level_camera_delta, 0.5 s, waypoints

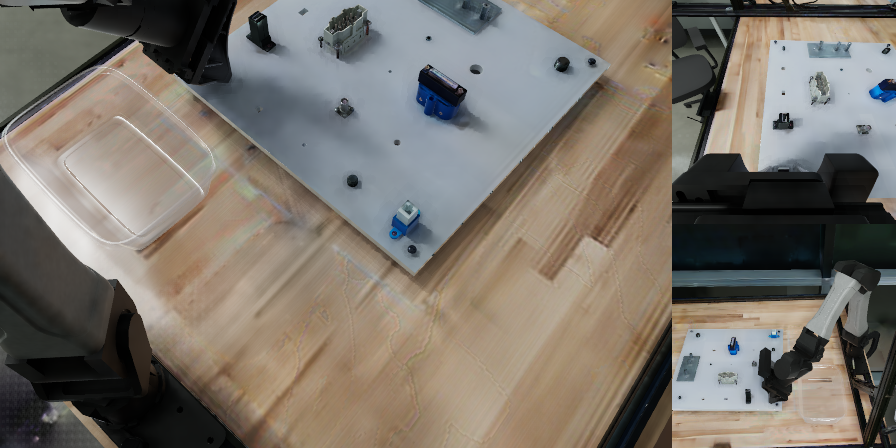R -150 490 459, 49 72 49, 73 -2 -69, 37. Camera 535, 0 89 45, 100 0 0

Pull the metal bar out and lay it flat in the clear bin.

R501499501501500500486
